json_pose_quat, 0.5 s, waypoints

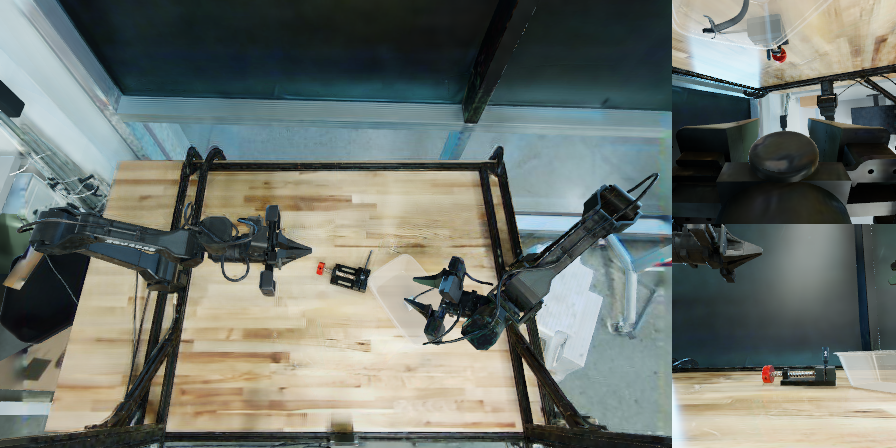R 305 70 186, 83 -37 -42, 44 90 6, 50. Camera 478 295 1040, 0 -41 -91, -100 0 0
{"arm": {"position": [0.305, 0.070, 0.186], "rotation": [0.529, 0.206, 0.818, -0.095], "gripper": 0.050}}

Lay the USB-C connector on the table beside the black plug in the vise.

{"arm": {"position": [0.260, 0.100, 0.101], "rotation": [0.372, 0.360, 0.840, -0.163], "gripper": 0.034}}
